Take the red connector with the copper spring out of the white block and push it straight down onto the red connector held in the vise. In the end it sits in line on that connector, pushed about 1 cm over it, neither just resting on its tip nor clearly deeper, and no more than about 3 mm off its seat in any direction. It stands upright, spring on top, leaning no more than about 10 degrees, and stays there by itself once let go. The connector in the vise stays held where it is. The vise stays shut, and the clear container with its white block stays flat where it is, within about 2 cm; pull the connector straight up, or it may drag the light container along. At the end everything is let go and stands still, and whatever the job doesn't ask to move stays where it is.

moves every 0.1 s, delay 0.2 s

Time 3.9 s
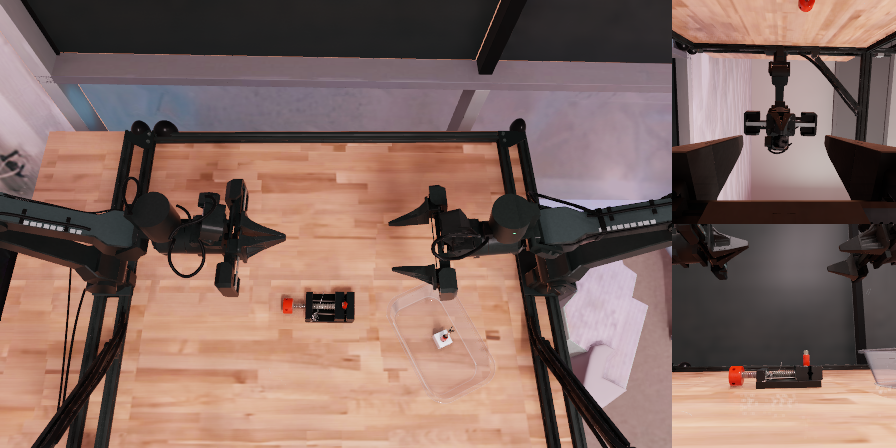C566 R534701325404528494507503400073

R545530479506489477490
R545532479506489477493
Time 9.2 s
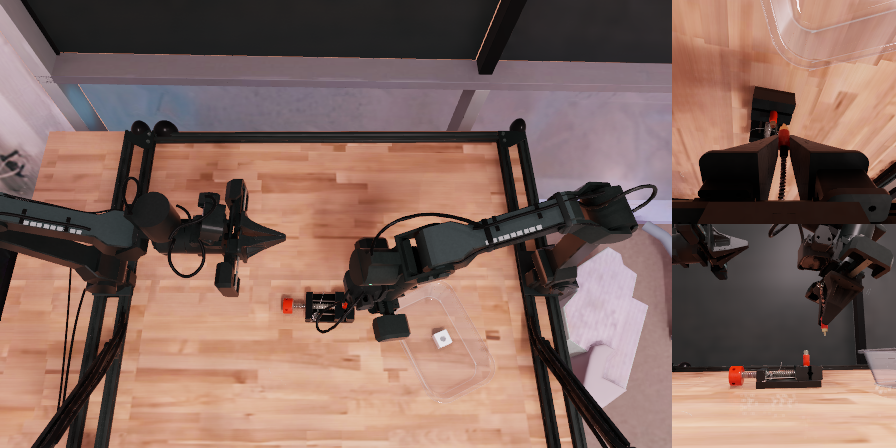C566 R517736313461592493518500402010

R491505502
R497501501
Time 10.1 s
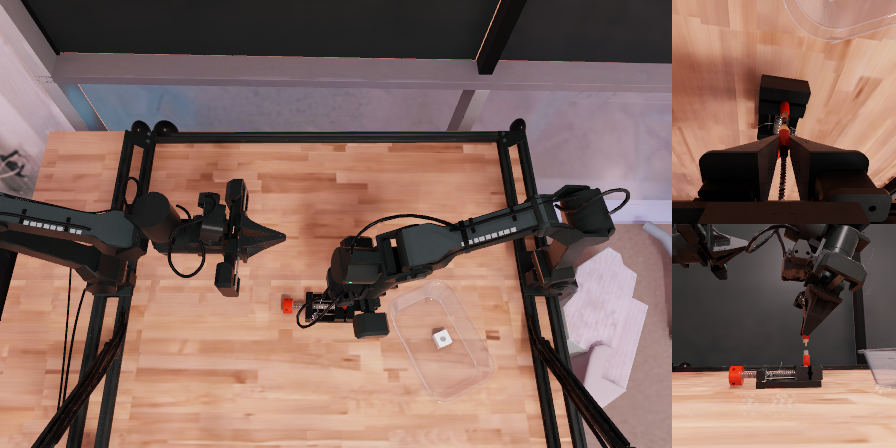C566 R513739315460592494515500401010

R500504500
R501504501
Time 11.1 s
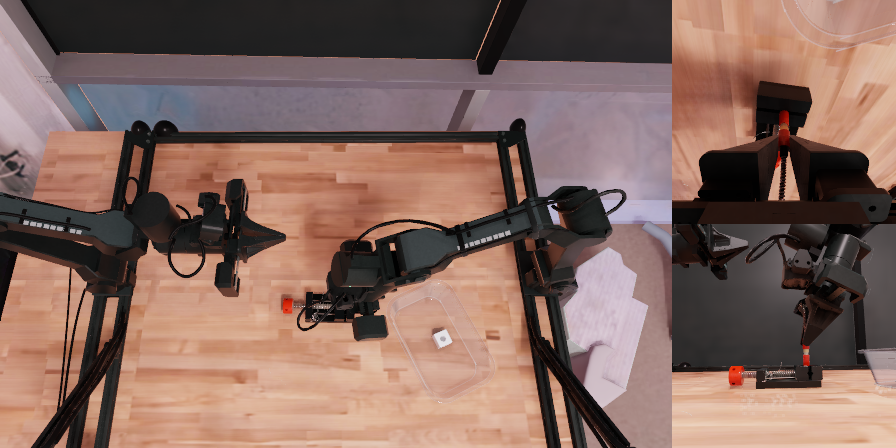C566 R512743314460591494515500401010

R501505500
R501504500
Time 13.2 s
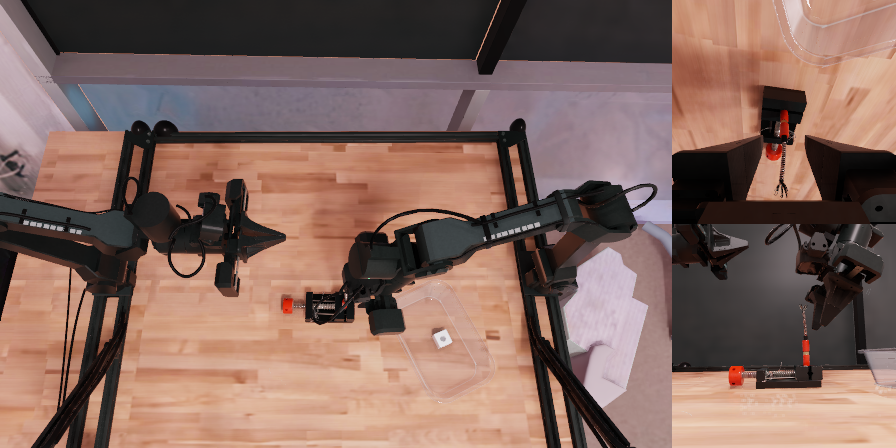C566 R522732316460591494515500401039

R506494501
hold
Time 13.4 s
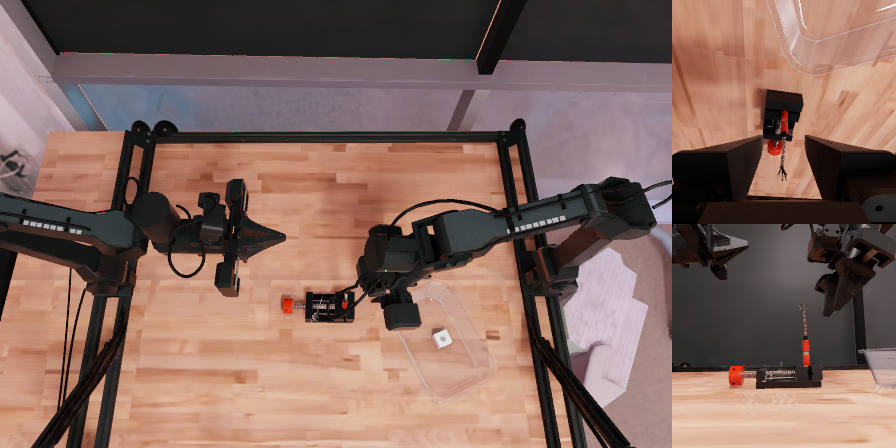C566 R526727317460591494515500401039

hold
hold
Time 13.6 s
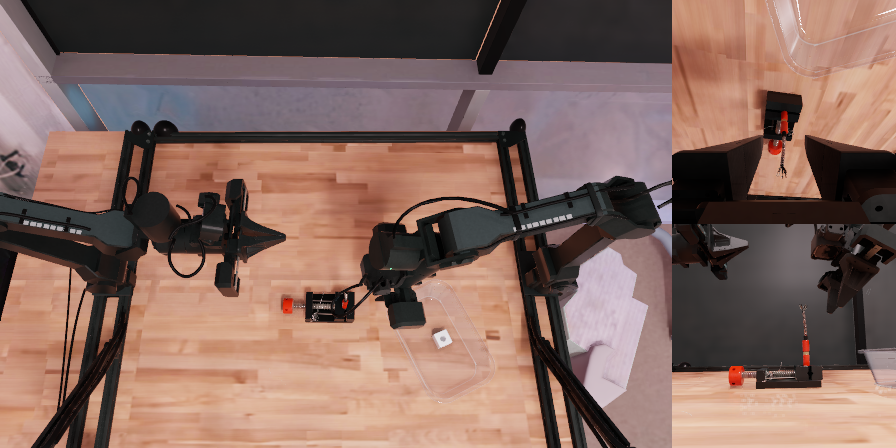C566 R526727317460591494515500401039

hold
hold
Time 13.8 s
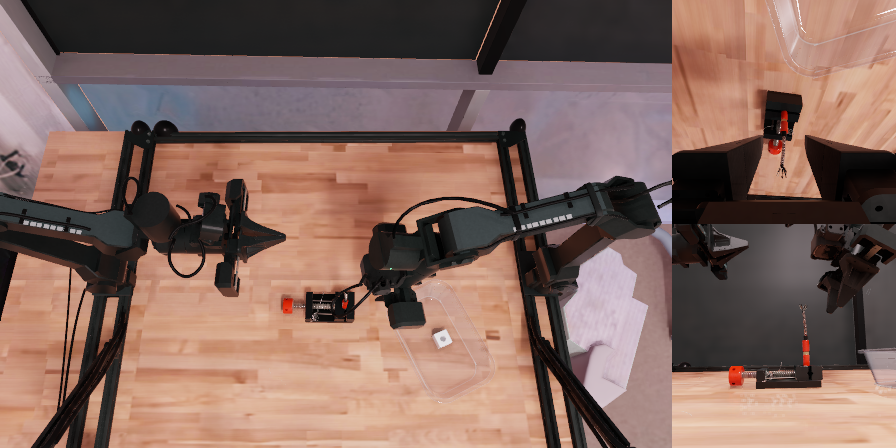C566 R526727317460591494515500401039

hold
hold
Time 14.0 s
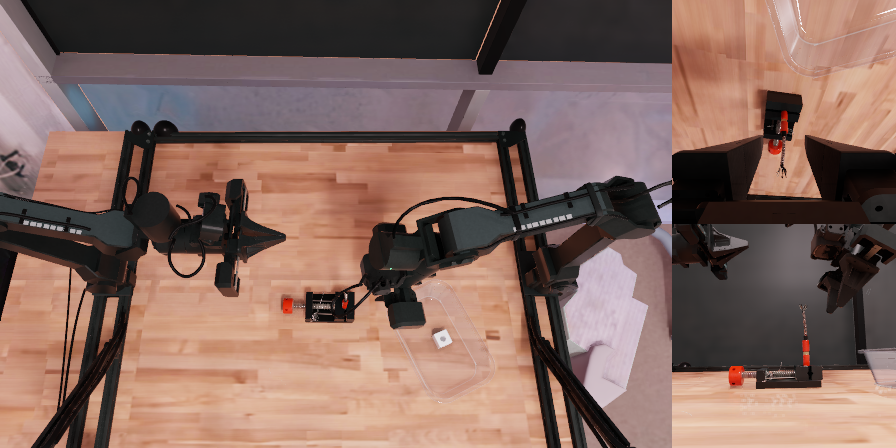C566 R526727317460591494515500401039

hold
hold
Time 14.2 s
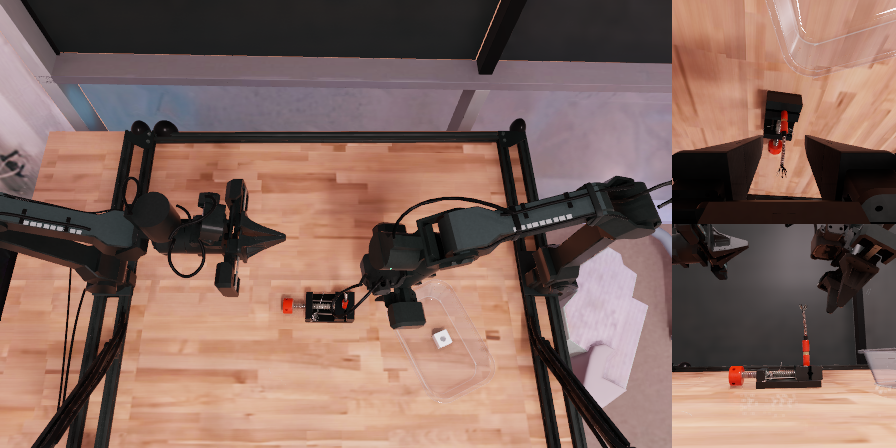C566 R526727317460591494515500401039

hold
hold
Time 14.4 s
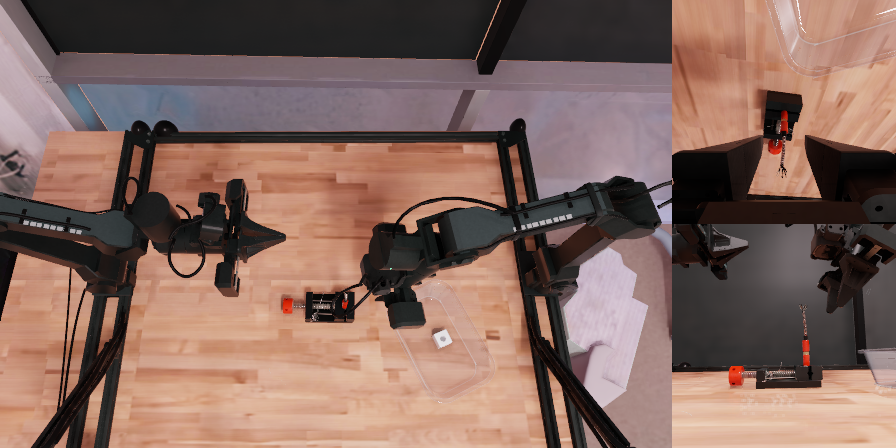C566 R526727317460591494515500401039

hold
hold
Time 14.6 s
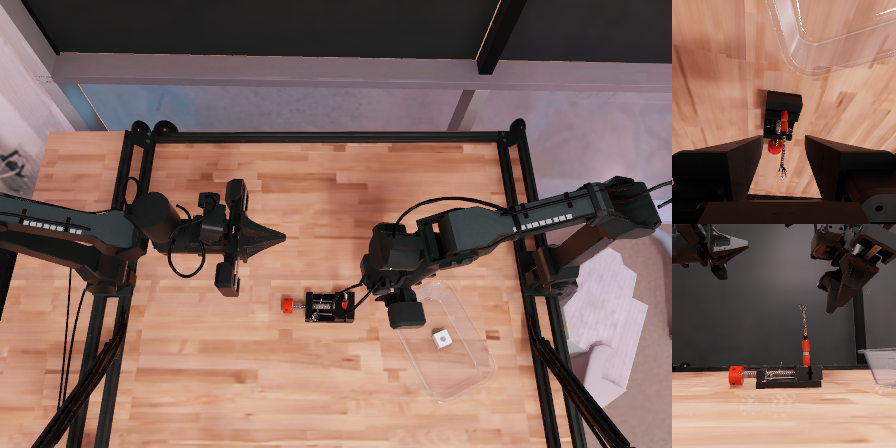C566 R526727317460591494515500401039

done
